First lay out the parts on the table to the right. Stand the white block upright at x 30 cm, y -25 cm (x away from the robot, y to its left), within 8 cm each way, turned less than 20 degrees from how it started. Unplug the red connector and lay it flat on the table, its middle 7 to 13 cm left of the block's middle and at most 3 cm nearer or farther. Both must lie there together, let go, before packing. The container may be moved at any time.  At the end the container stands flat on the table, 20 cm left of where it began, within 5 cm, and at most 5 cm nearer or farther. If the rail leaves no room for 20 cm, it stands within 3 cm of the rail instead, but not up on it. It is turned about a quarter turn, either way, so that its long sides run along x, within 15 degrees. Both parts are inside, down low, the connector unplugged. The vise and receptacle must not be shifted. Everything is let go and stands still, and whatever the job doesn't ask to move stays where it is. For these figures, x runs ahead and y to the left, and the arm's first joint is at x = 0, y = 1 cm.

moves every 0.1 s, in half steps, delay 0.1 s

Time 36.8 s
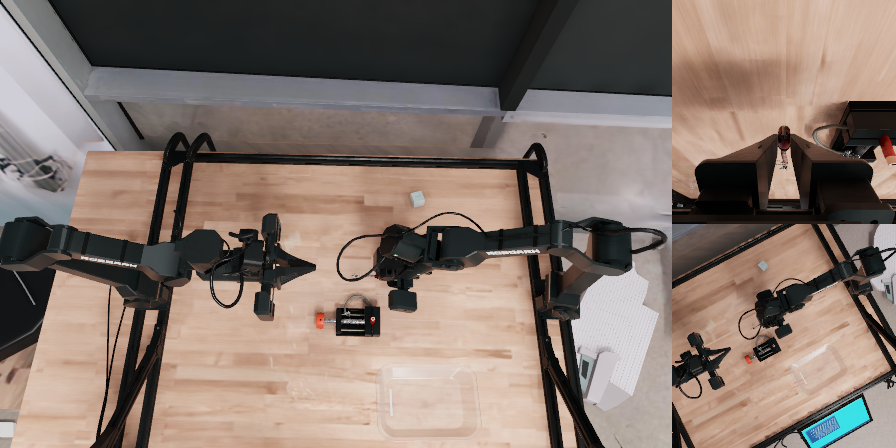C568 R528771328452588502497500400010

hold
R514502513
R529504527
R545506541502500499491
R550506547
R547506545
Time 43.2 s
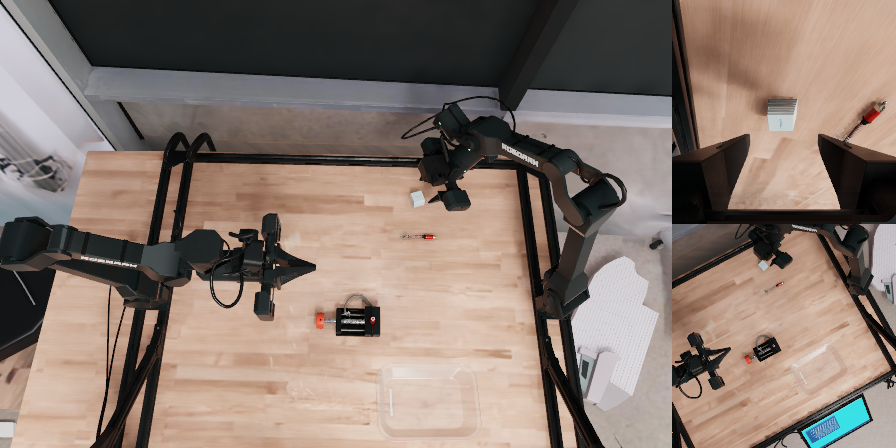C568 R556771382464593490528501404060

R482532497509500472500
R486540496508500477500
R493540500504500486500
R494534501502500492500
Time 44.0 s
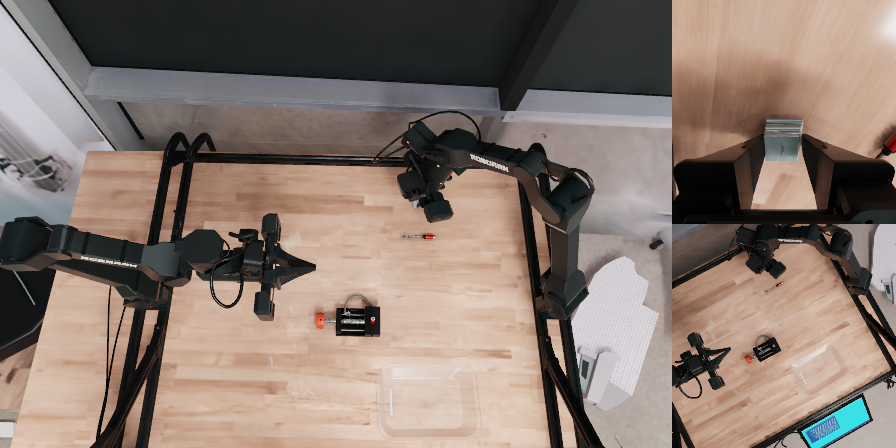C568 R553781381481598496528501404030

R500500500500500500471
R502500499500500500471
R502486499
R502470499
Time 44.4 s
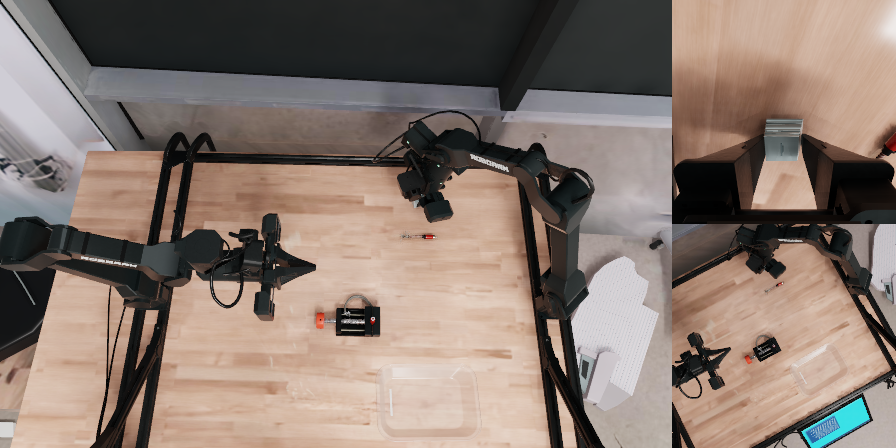C568 R553780381481598495528501404030

R502452499
R502442499
R502452499
R500466500
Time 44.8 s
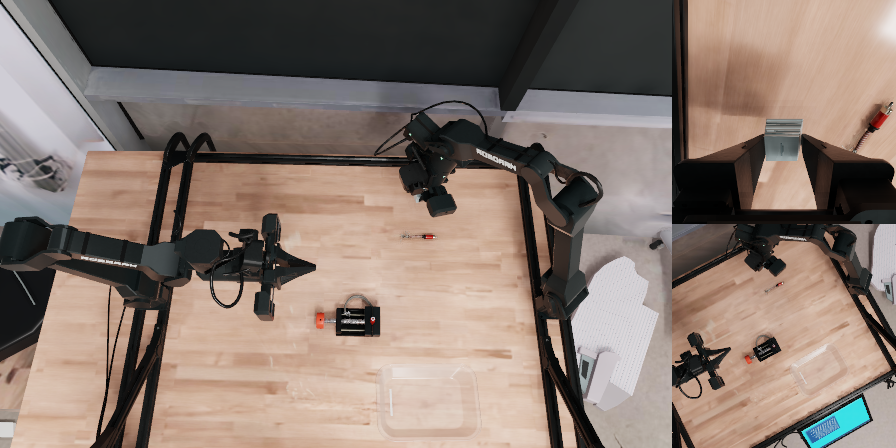C568 R553770381481598496528501404030

R502486499
R500494500
hold
hold
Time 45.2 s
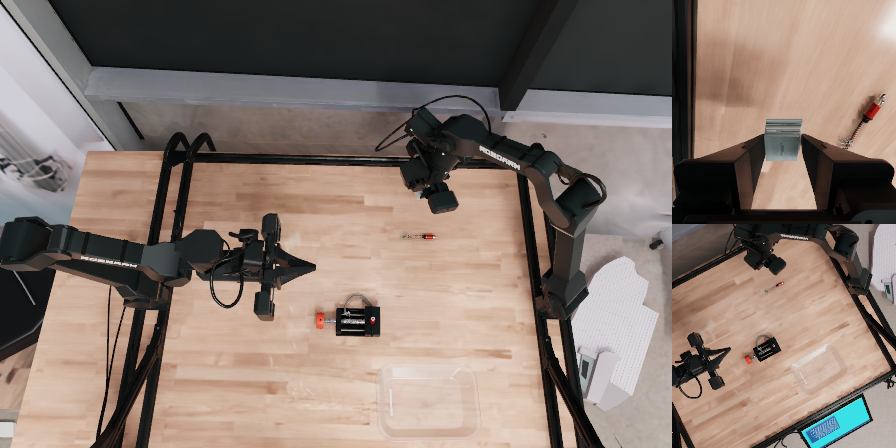C568 R553769381481598496528501404030

R497498479
R495496455
R493496435
R491496429
R493498428
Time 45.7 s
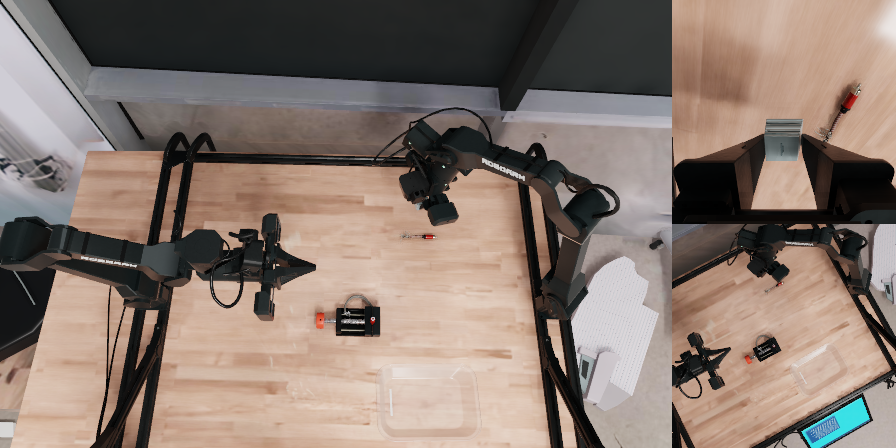C568 R552768370481598496528501404030

R493496428498500501490
R493494428
R492496426
R495498452
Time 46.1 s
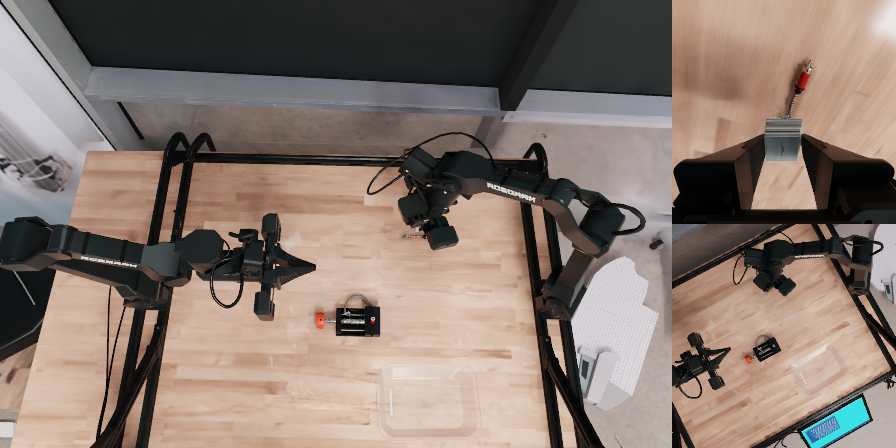C568 R550767355481598496529501404030

R495498452
R494496441
R492496426
R495498452
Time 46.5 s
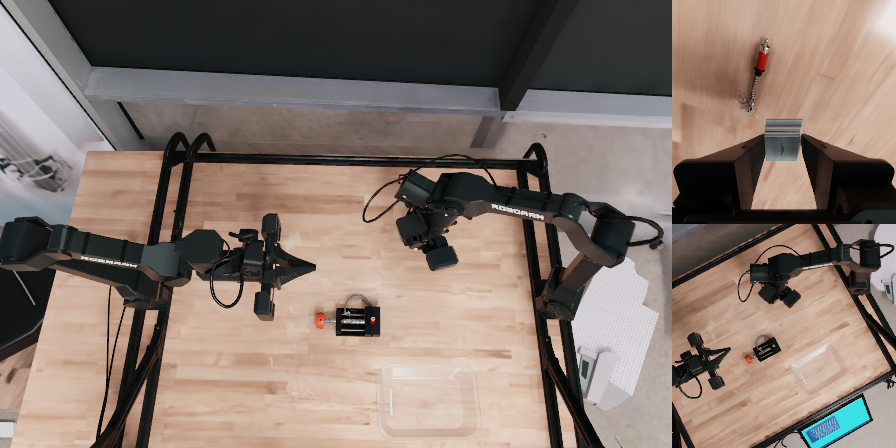C568 R549766344481598496529502404030

R496496454498502501490
R495496438
R491494424
R495496455
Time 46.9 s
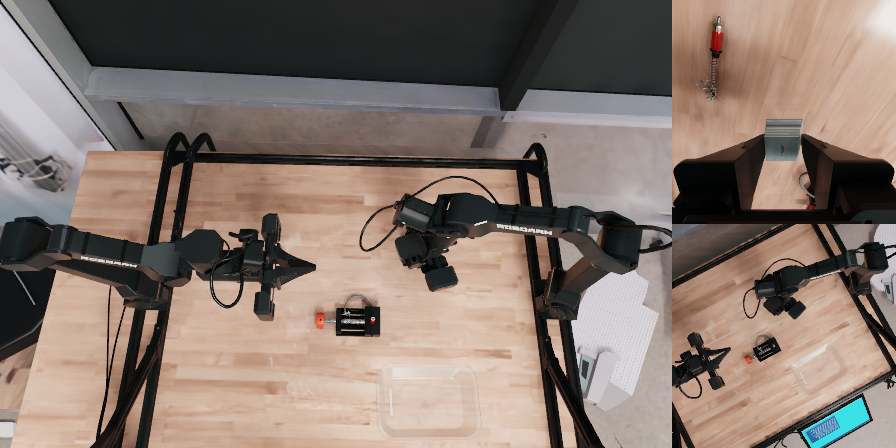C568 R547765332480598496528501404030

R496496454
R496496440497500499490
R491496424
R495496452
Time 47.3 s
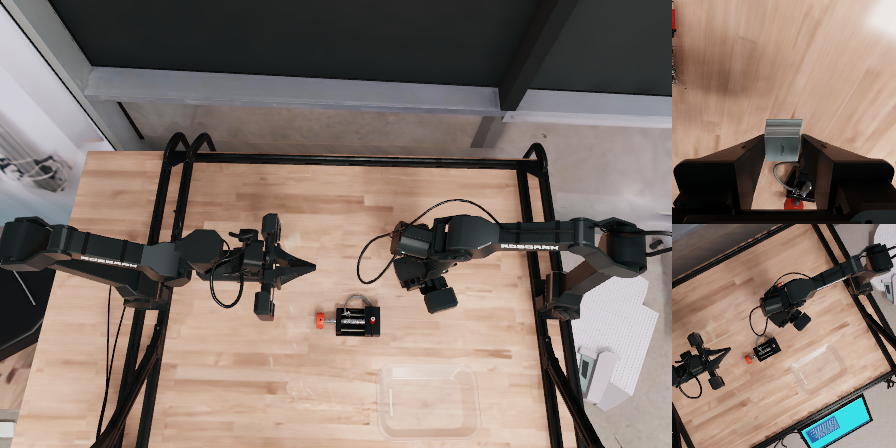C568 R546764321481598495528501404030

R495496452
R494494441
R492492426
R495496452
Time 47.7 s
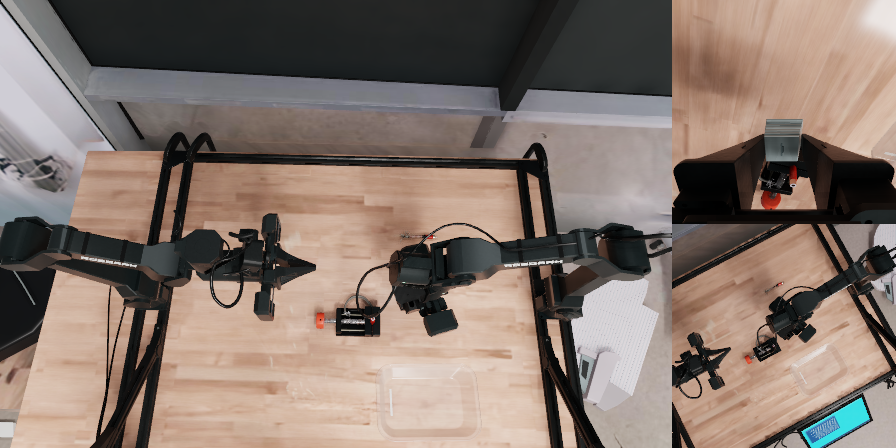C568 R545763309480598495528501404030

R494496453
R493496439498500501490
R492494426
R495496452
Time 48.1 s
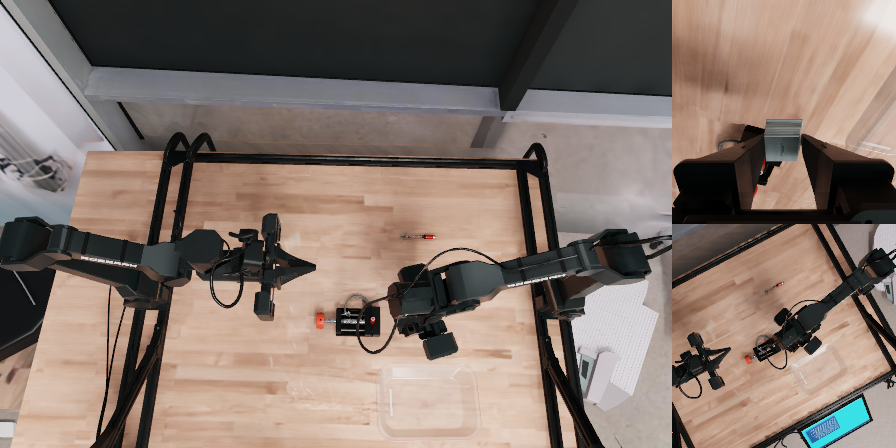C568 R543762298480598495528501404030

R495496455499504498490
R494498441499506498490
R494496425498508501490
R495498452
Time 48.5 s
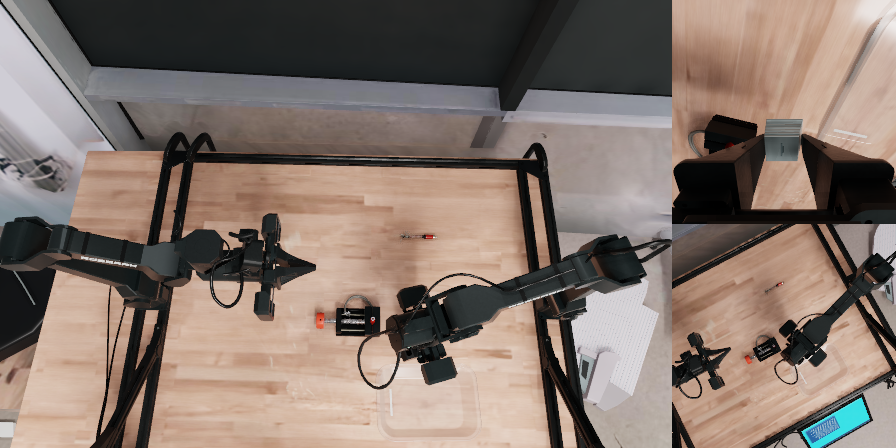C568 R542761286480598496525501403030

R494500453500510500490
R491500440499514498490
R492498426497518499490
R495498455499514498490
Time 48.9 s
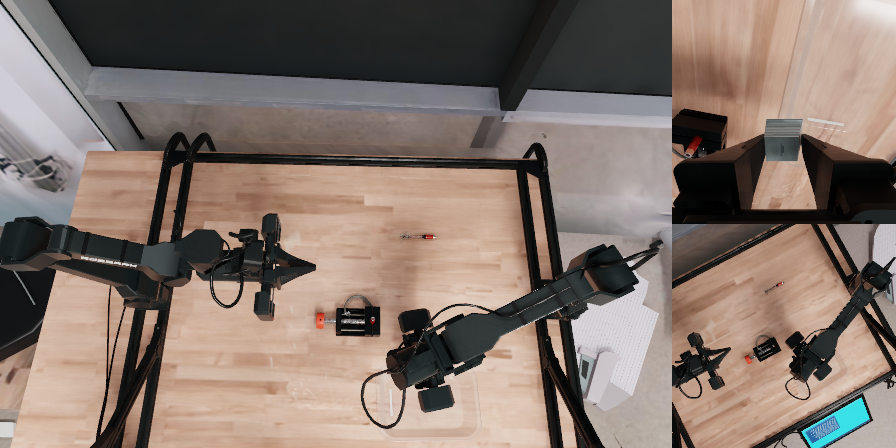C568 R540761275479598497517501401030

R496506454500514500490
R492512442500516500490
R493514432497518499490
R493532451497514499490
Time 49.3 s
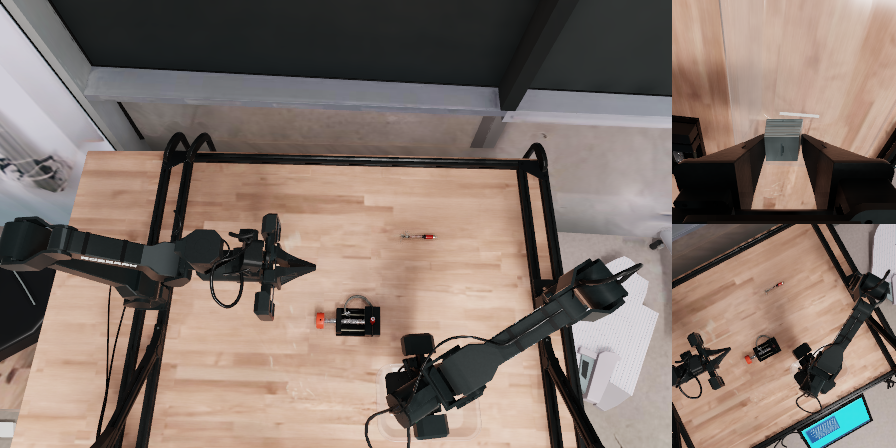C568 R539763264479598499506501400030

R494546466500510500490
R498540480
R499532491
R498532497
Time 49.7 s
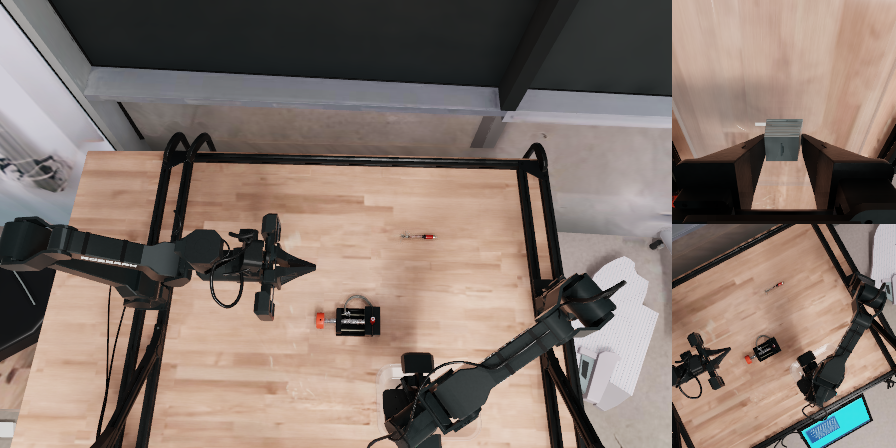C568 R539771259479598500502501400030

R499532498
R499526498
R500514500
R500510500
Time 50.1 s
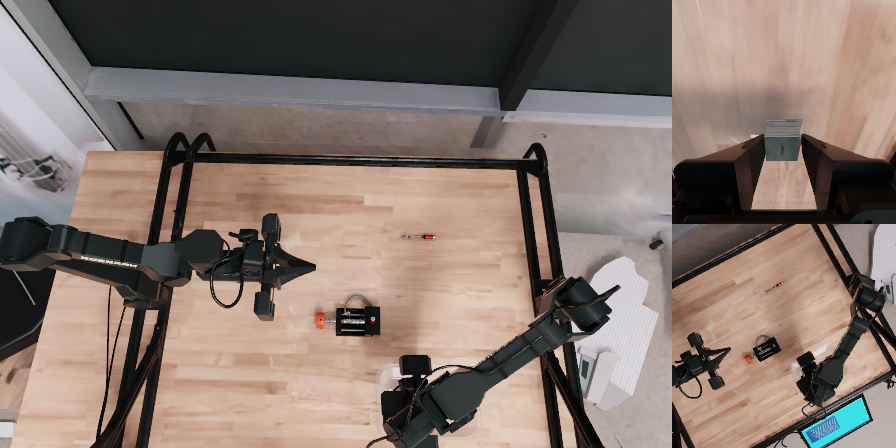C568 R538776259479598500502501400030

R500512500
R500514500
R503514501
R500512500
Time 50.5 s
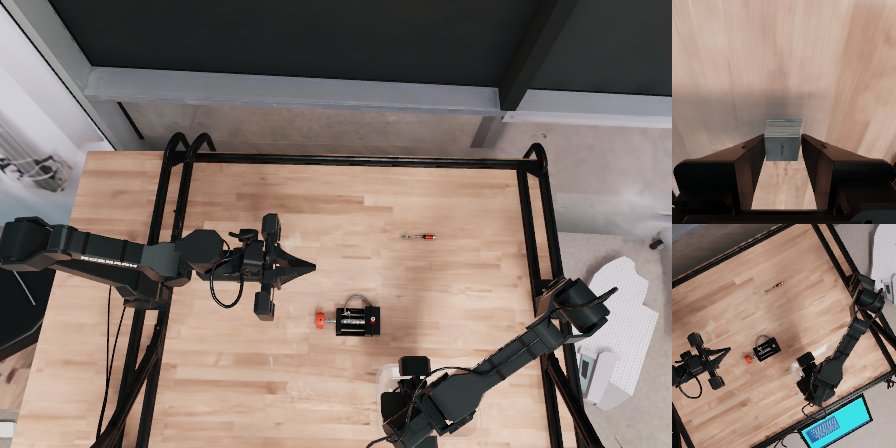C568 R539778258479598500502501400030

R500514500
R500510500
R500506500
hold
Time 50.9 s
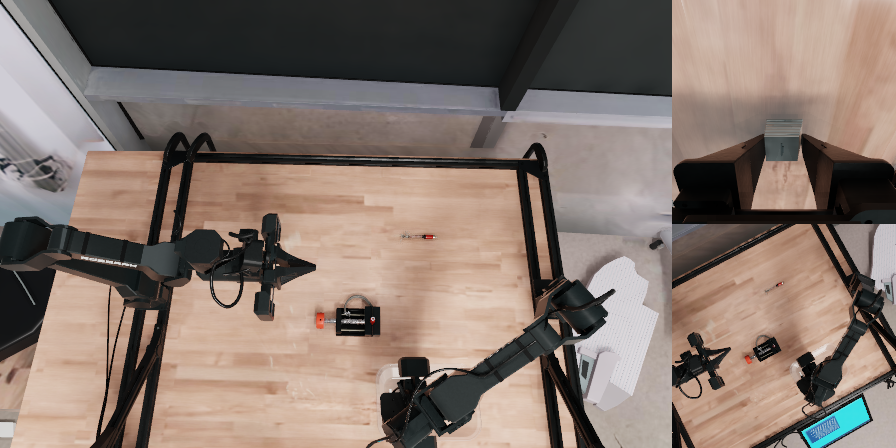C568 R539780258479598500502501400030

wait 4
R501500502500502500519
R501500502500502500519
R500500500500500500517
hold
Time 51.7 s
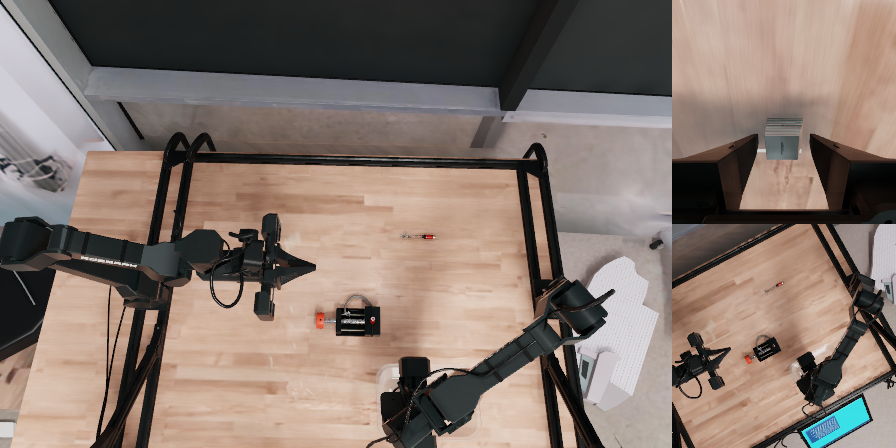C568 R539780259479598501501501400047

hold
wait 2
R500478500
R503458501
R503424505
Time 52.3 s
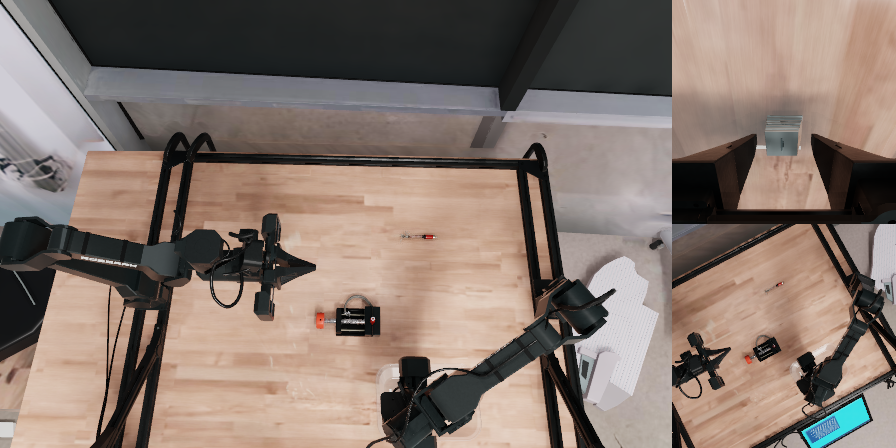C568 R539776259479598501501501400048

R509406511499500503500
R521430532501502509500
R532464551501504513500
R536486558501506513500
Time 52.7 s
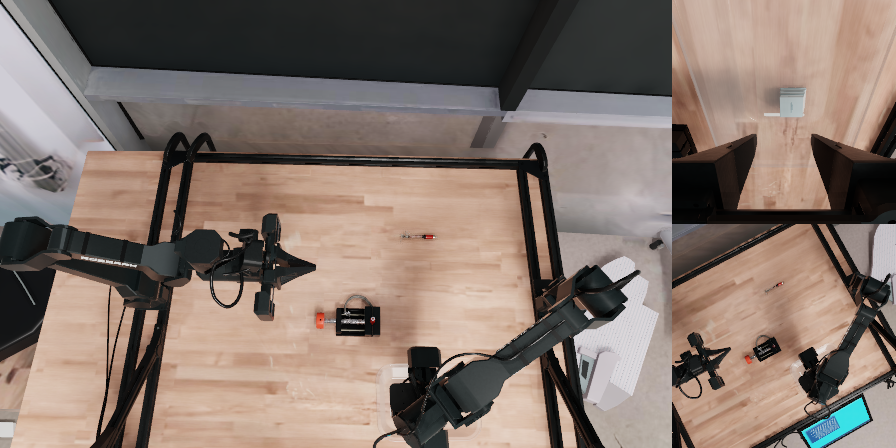C568 R541763263475597501501501400048

R536492558499506514495
R537498560499506514495
R538502561501504513500
R536504562501504513500
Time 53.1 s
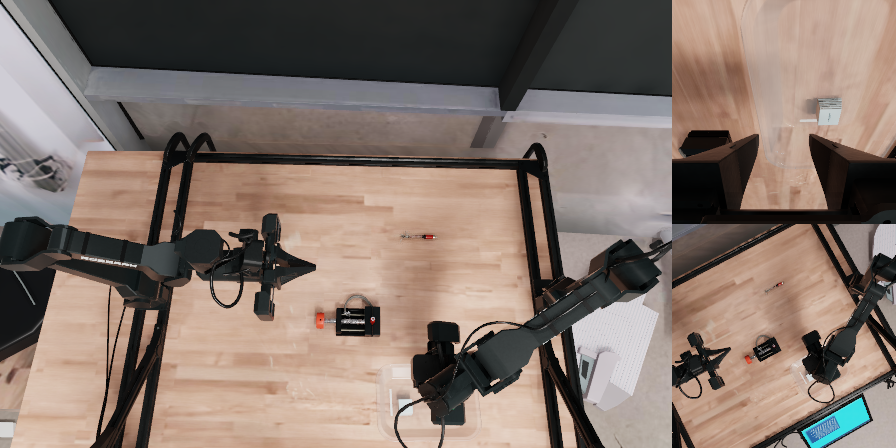C568 R550762276465594502496501400044

R535502565501504513500
R532502567501504513500
R526504568502502511500
R518506571502502508500
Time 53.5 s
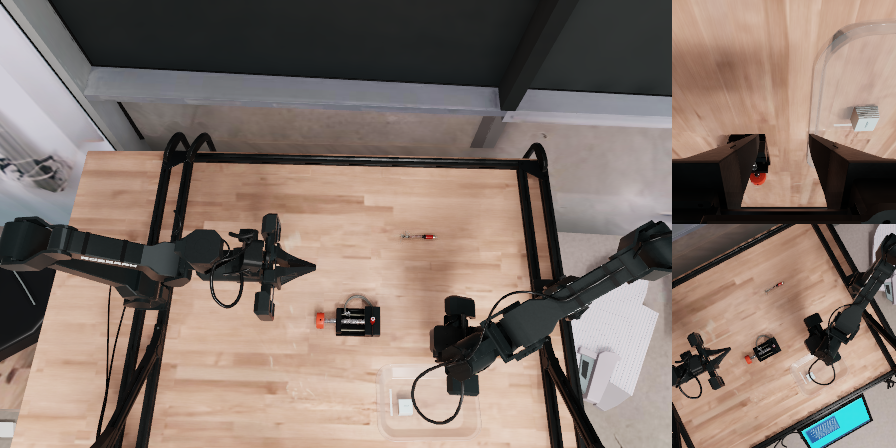C568 R556762290457590504494501400044

R516506572502500508500
R509502543
R506504543499500503495
R506504559500500504495
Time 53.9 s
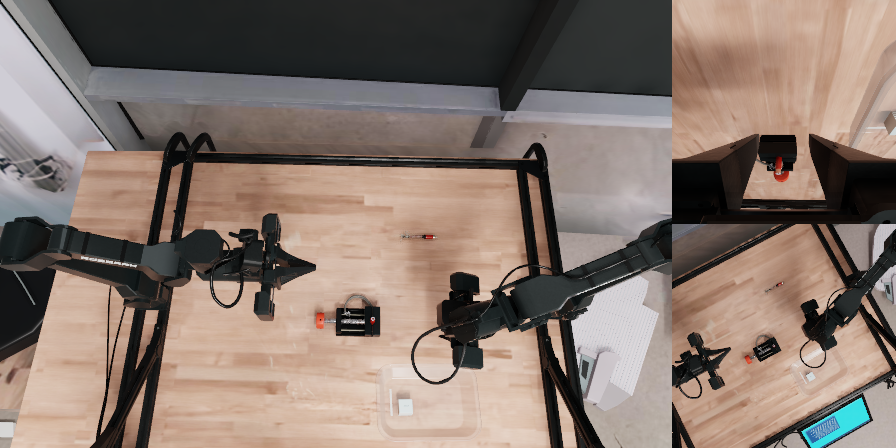C568 R558763300453588505493501400042

R510506573
R506504543
R507502544502500503500
R509504560
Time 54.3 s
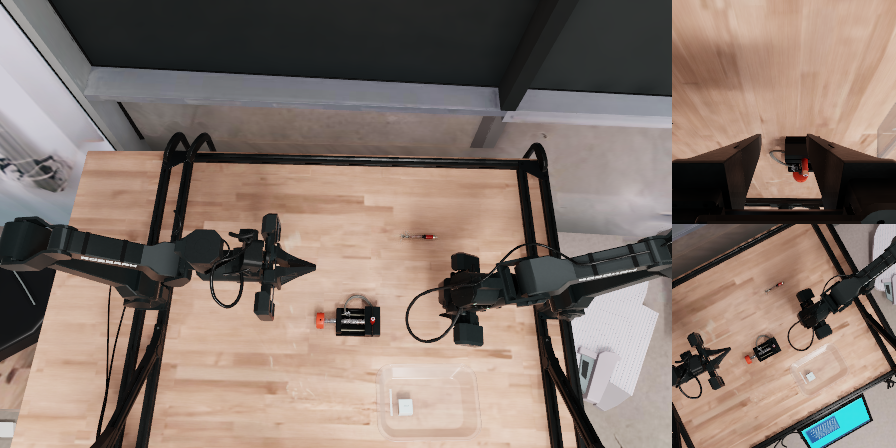C568 R560764311452588505493501400039

R510506573502500503500
R504504544
R505504545500500504500
R509504560
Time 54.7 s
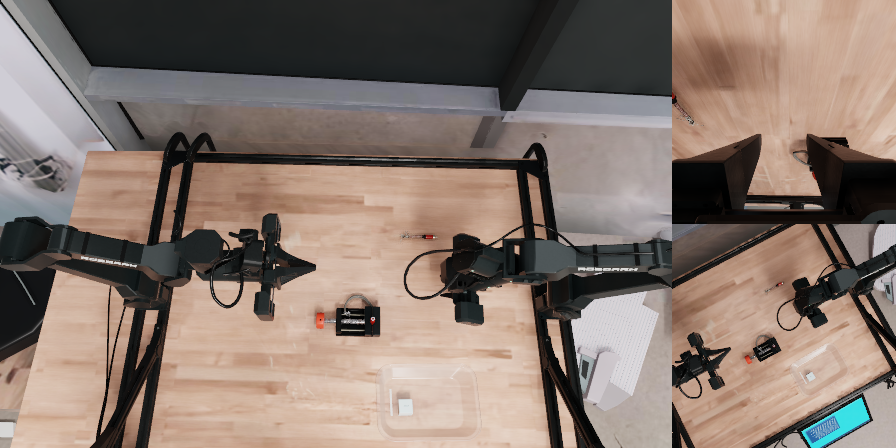C568 R561765323450587505492501400039

R510506573501500506500
R506504543
R507504544
R508506558501498502500
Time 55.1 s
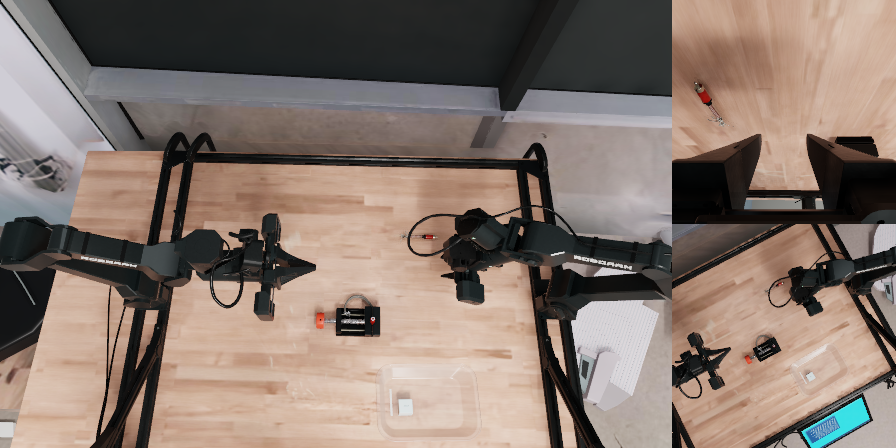C568 R563766333448585505492501400039

R510506573
R504502544502498503500
R505502536
R506504538
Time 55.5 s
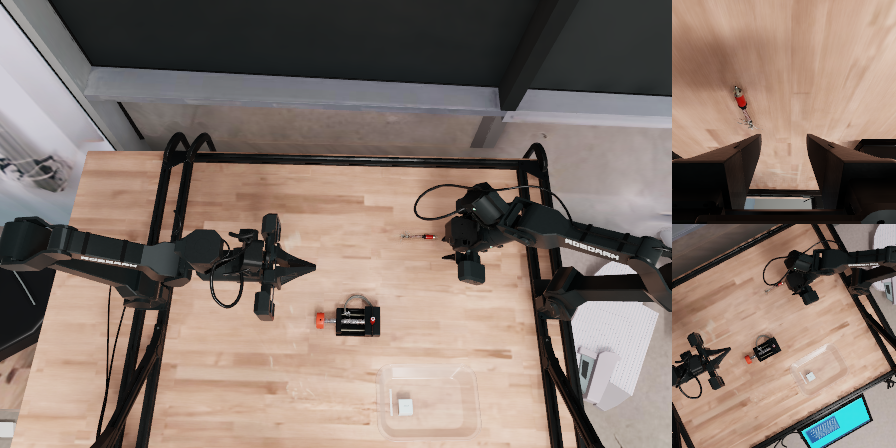C568 R564766344446584505493501400039

R506502543499500503500
R503500533
R503502526
R501500518501500502500
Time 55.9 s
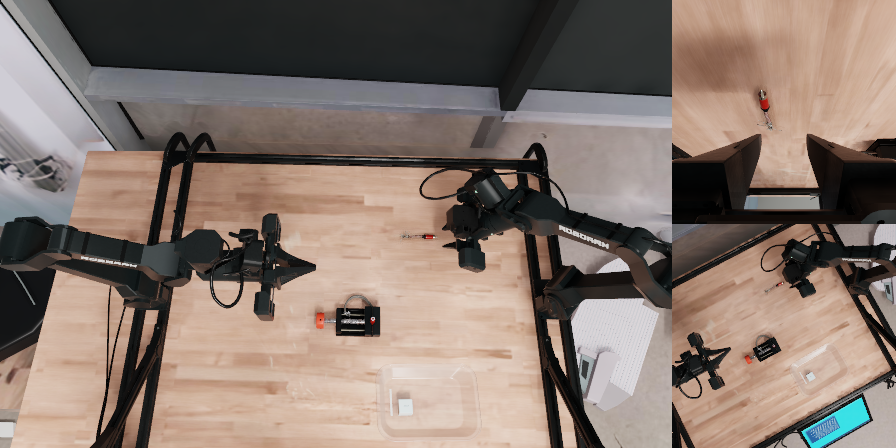C568 R565767351445584505493501400039

R502500515
R502502515
R501500513
R502500511
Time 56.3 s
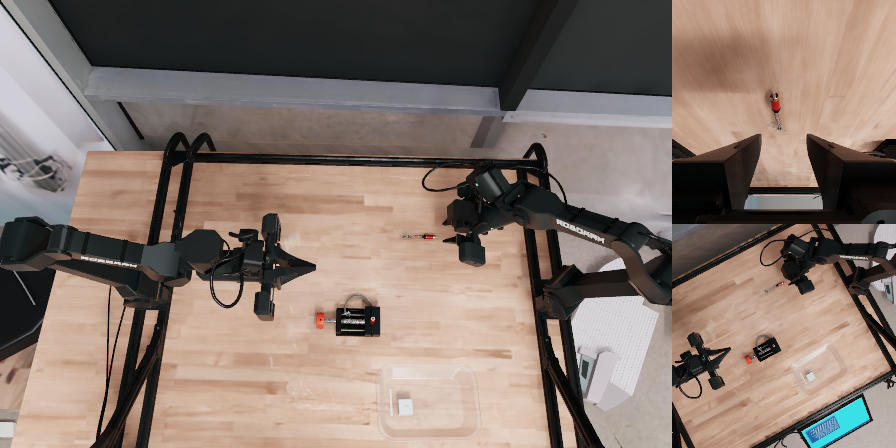C568 R566767354445583505493501400039

R502500511
R503502512501500502500
R501500509
R499498505
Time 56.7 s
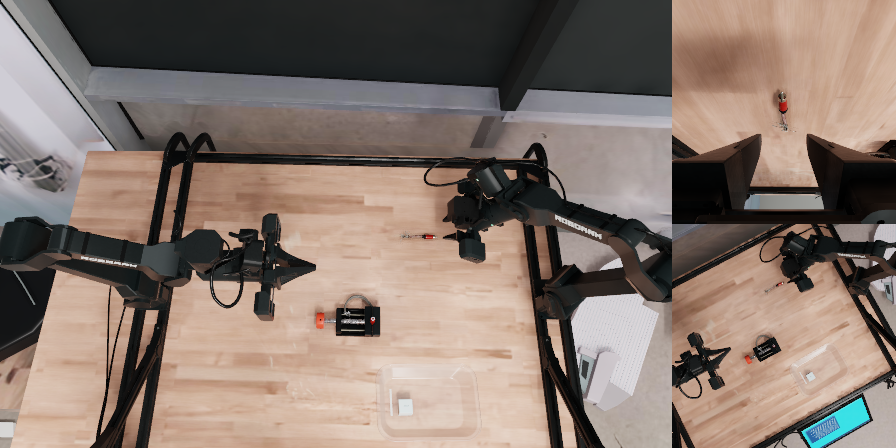C568 R566767356444583505493501400039

hold
hold
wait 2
R497504499499500494500
R493508500499500487500
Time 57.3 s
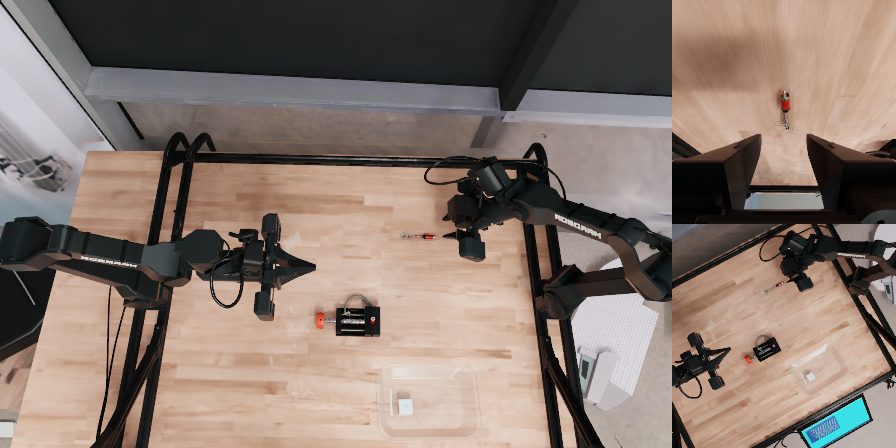C568 R566767356444583505493501400039

R488514500499500478500
R487518501496500470500
R484520500497500467500
R484520500498500464500
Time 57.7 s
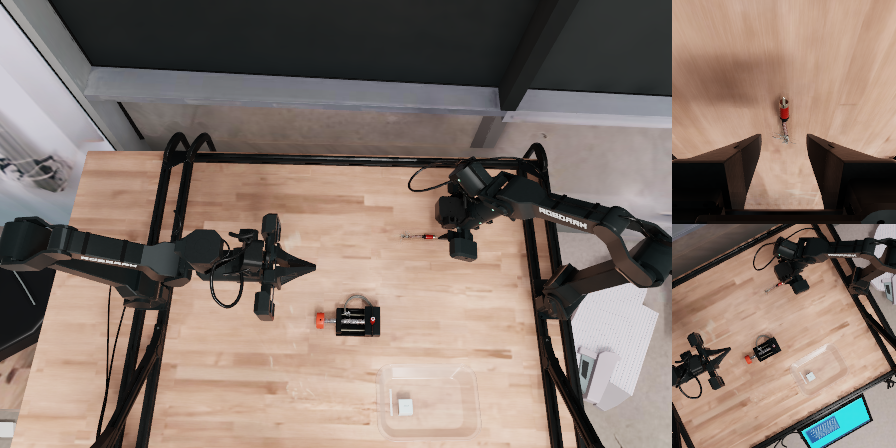C568 R563770356462592503494501400039

R484526500498500464500
R485528502498500464500
R485534502498502469500
R487536501498502473500
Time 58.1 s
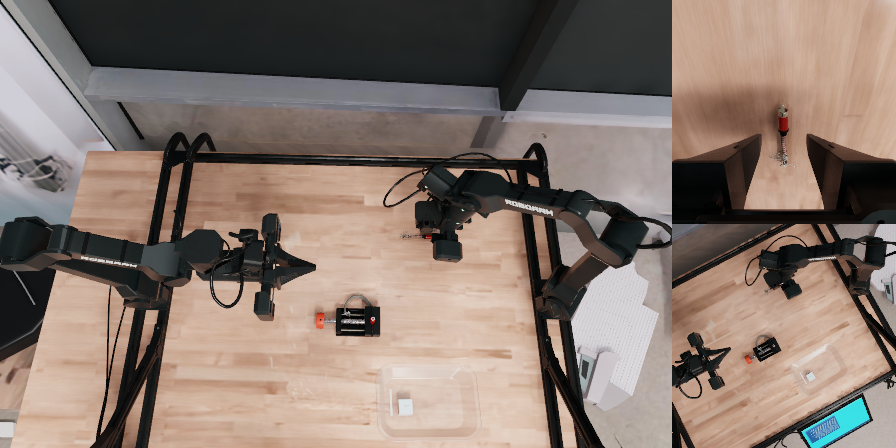C568 R560776356485599502495501400039

R491536501499500482500
R497530502498500489500
R498518501500500496461
R500506500500500500461
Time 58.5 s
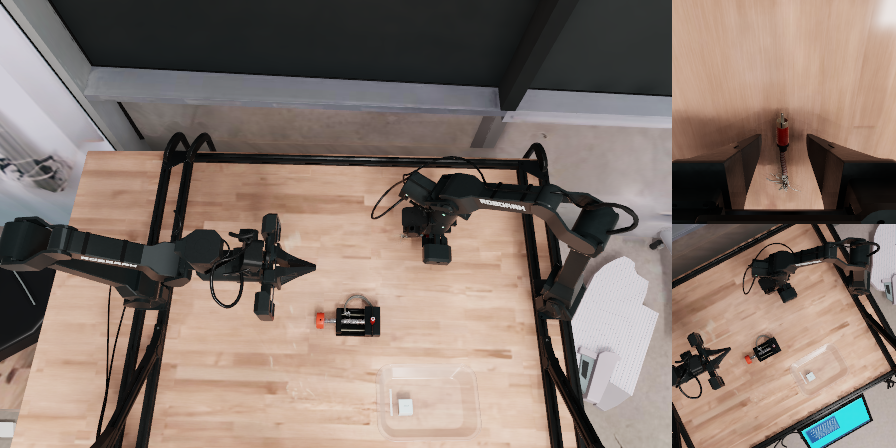C568 R559782356494600501495501400026

R500500500500500500475
R500500500500500500491
R500500500500500500491
R500500500500502500491
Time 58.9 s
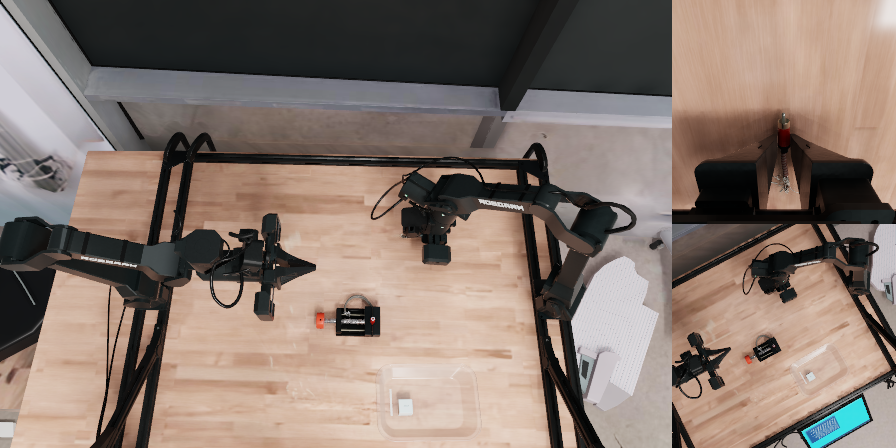C568 R559782356493600501495501400011

R502482499
R502464499
R500440500
R501428502
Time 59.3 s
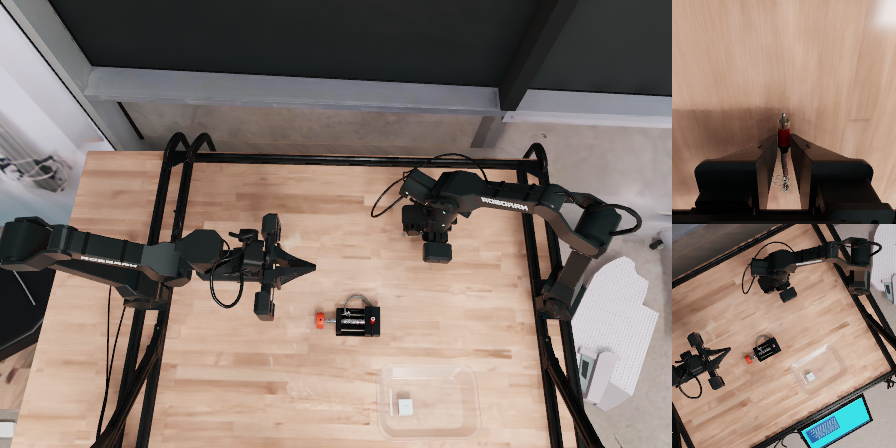C568 R559776356494600501495500400011

R501440502
R502458499
R502482499
R502494499
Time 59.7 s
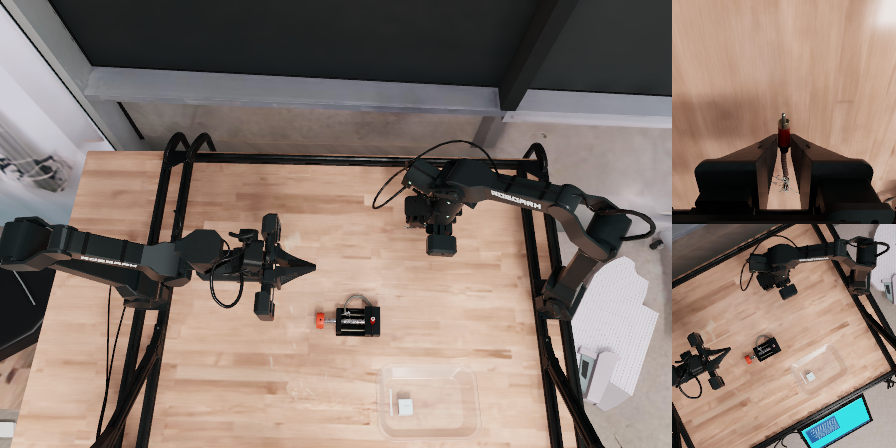C568 R559766356494600501495501400011

hold
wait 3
R499498475
R500496452
R502498435
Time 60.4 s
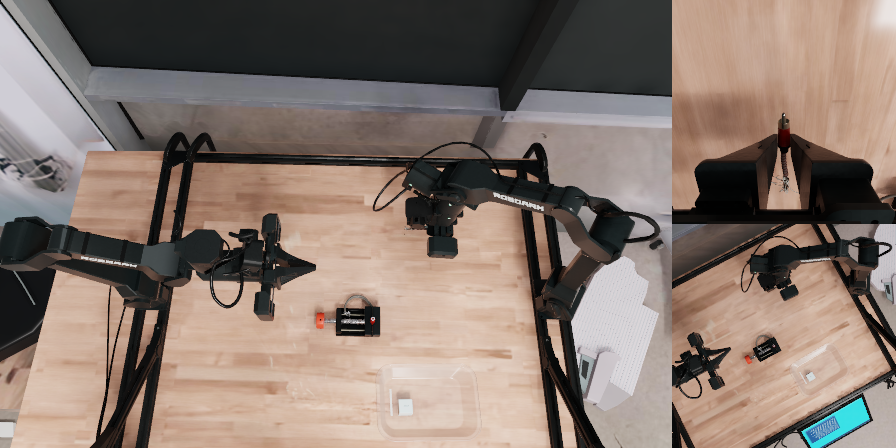C568 R559766352494600501495501400011

R504498431
R504498426
R501498453
R501498453498500501491
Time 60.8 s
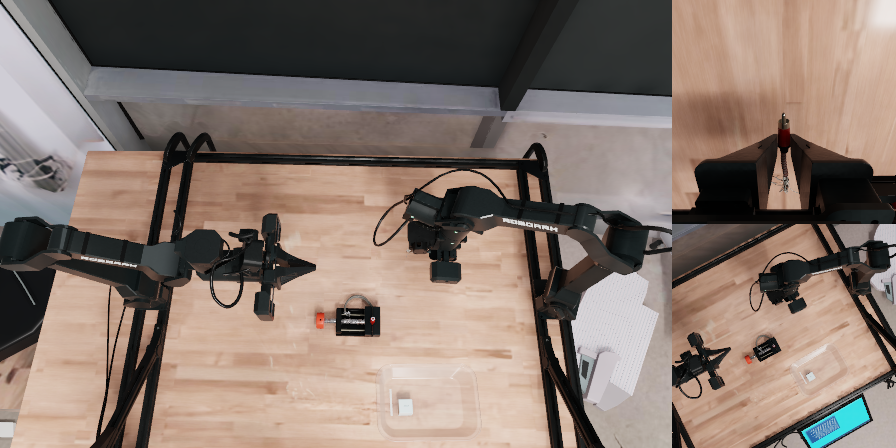C568 R559765339494600501494501400011

R503496441
R504496426
R502496448
R501498449
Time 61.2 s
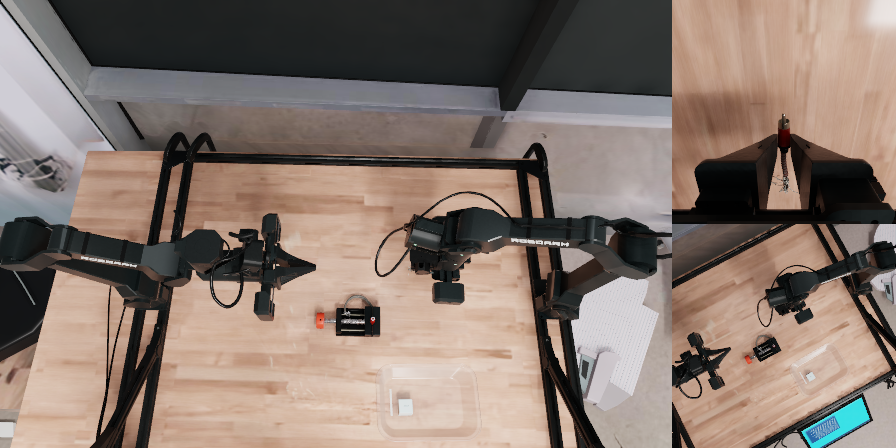C568 R559764327493600501495501400011

R502498439
R503496425497500499491
R502496451
R502496451
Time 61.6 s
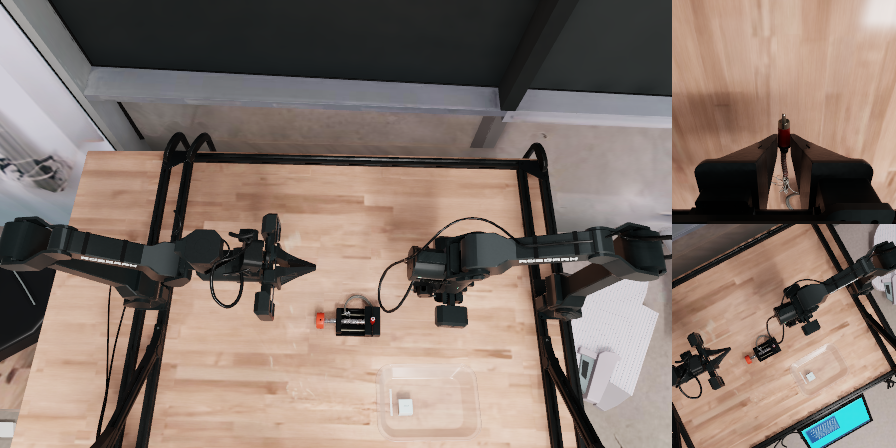C568 R560764316494600501495501400011

R502496439
R503494425
R501496449
R502496451
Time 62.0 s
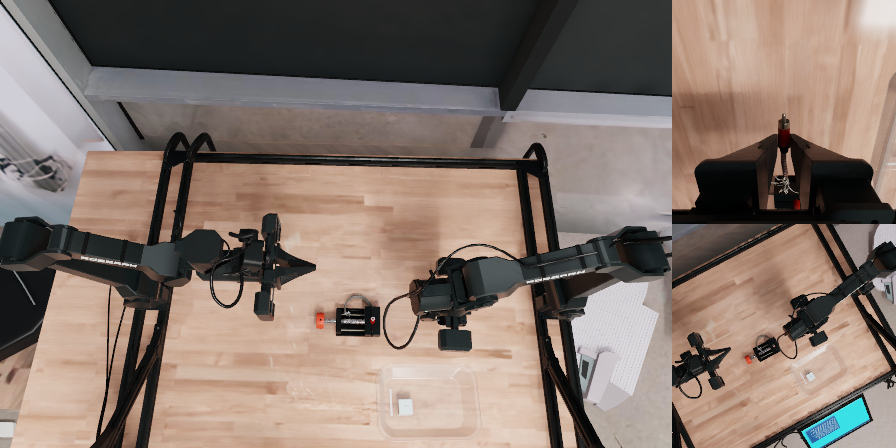C568 R560763303493600501495501400011

R502496439497500499491
R501494426
R501498449
R502498448
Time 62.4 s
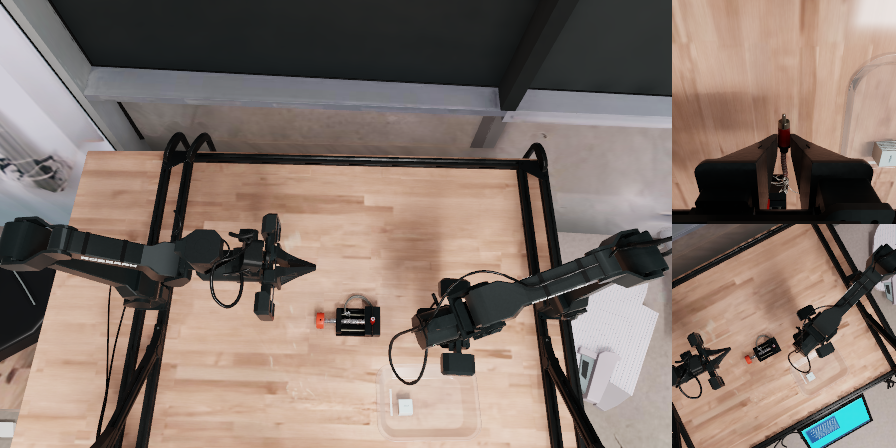C568 R560762292493600501495501400011

R502498439500498500491
R503498425
R501500449500496500491
R502504451500494500491
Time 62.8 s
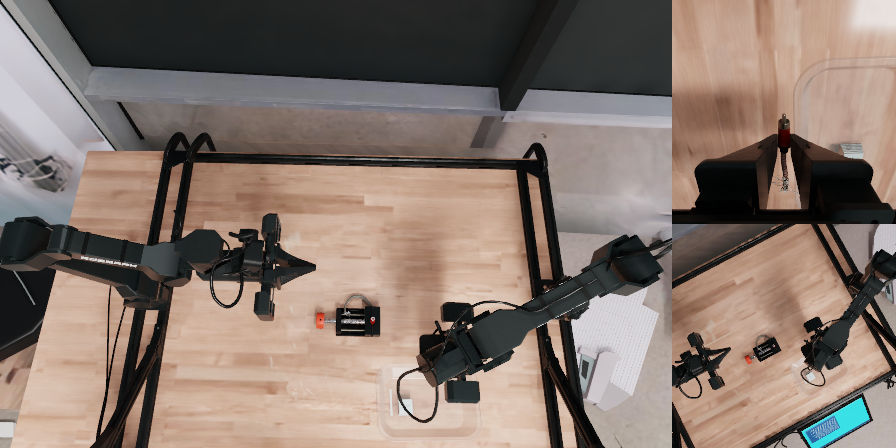C568 R561762280493600501497501400011

R500508440498494501491
R502512427498494501491
R498532441
R499546459500498500491
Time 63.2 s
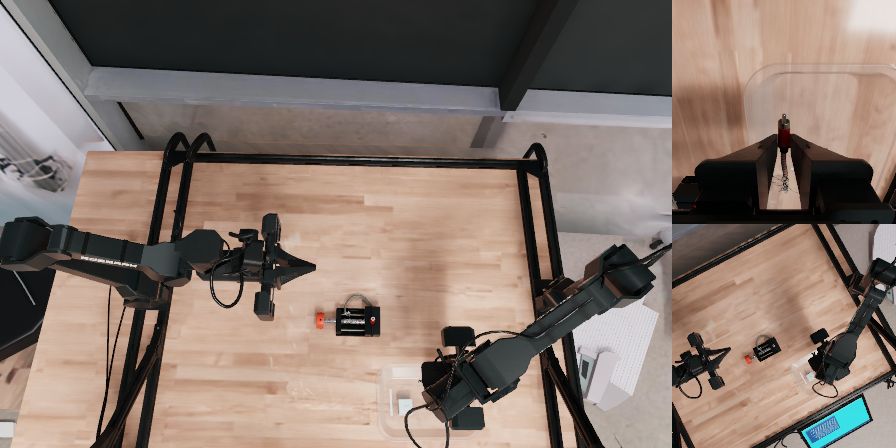C568 R561765268492600500501500400011

R500540477
R500534488
R497532495
R499532498
